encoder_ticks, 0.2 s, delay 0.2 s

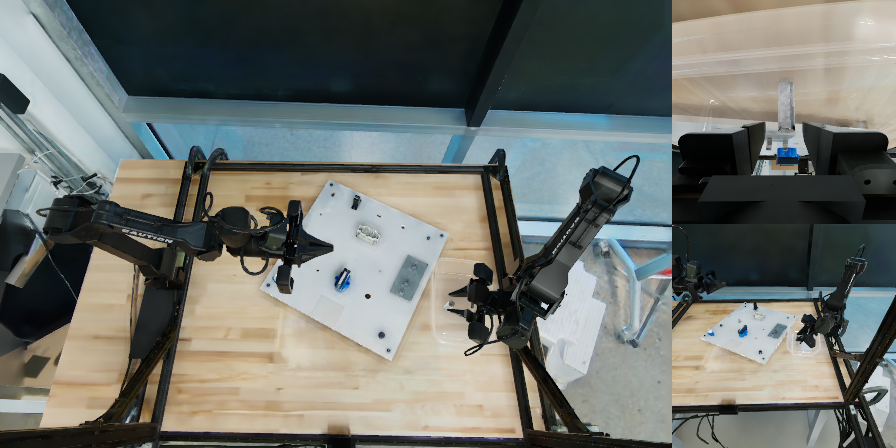R joints 56 48 13 -33 43 60, 181 59 53, 72 -16 -68, 22 98 0, 36. Camera 472 307 1023, 1 -43 -90, -100 -2 0
2688,2596,2198,1669,2540,2731,36

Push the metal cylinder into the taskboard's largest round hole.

2664,2616,2178,1722,2528,2704,0
